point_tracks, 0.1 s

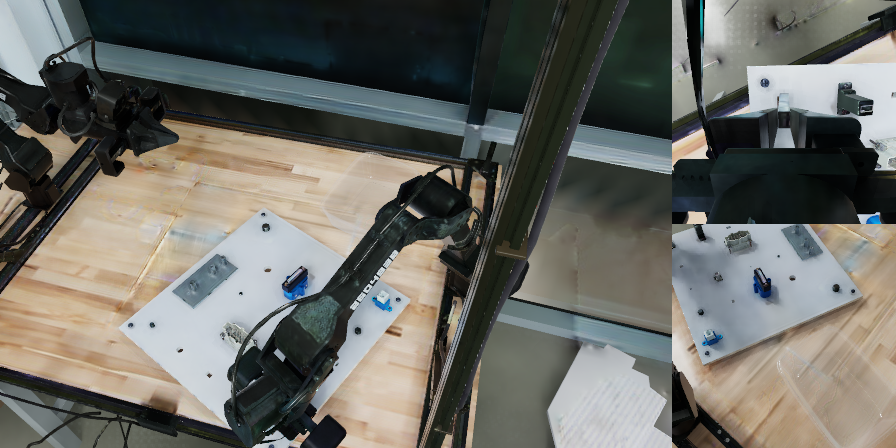R -93 302 841, -27 61 74, -75 -62 23, 10. Camera 905, -1 -66 -76
0: (291.9, 391.3, 0.752)
1: (282.5, 428.2, 0.838)
2: (268.4, 414.5, 0.845)

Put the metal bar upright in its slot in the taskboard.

0: (293.6, 391.2, 0.754)
1: (281.5, 425.8, 0.841)
2: (272.1, 416.7, 0.845)
